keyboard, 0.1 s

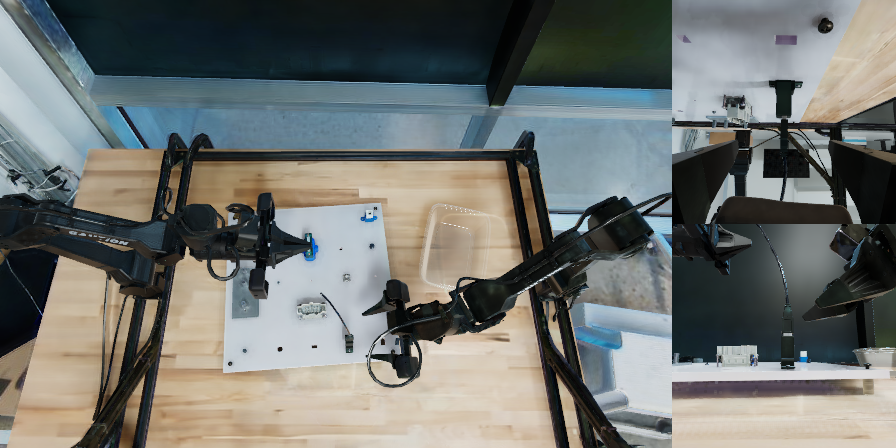R 65 929 188, -85 52 -5, 7 1 -100, 80. Camera 1036, 0 91 42, 100 0 0

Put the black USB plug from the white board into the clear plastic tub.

> a6 f4 x40
